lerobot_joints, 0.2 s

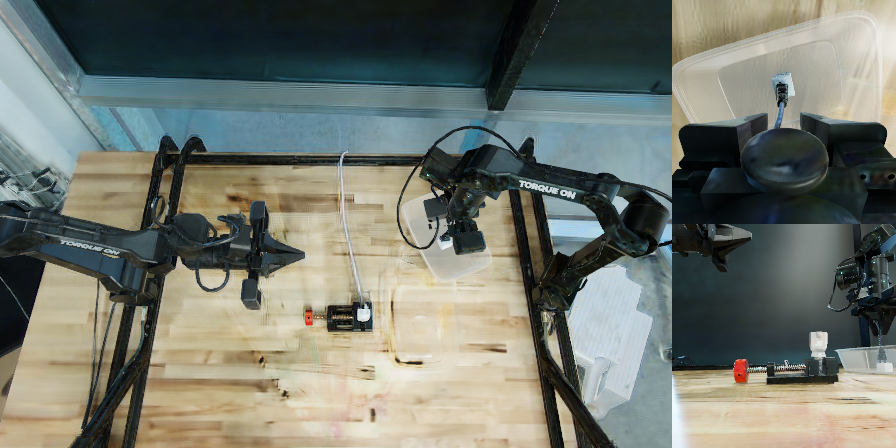R joints -33 87 63 -64 -1 -41, 220 -137 106, 2 1 -100, -15 99 1, 29. Camera 472 299 1040, 1 -42 -91, -100 -2 0
{"j1.pos": -32.6, "j2.pos": 87.5, "j3.pos": 62.6, "j4.pos": -64.1, "j5.pos": -1.2, "j6.pos": -40.9, "grip.pos": 37}

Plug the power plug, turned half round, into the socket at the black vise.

{"j1.pos": -32.5, "j2.pos": 88.0, "j3.pos": 60.7, "j4.pos": -61.6, "j5.pos": -1.2, "j6.pos": -40.9, "grip.pos": 29}
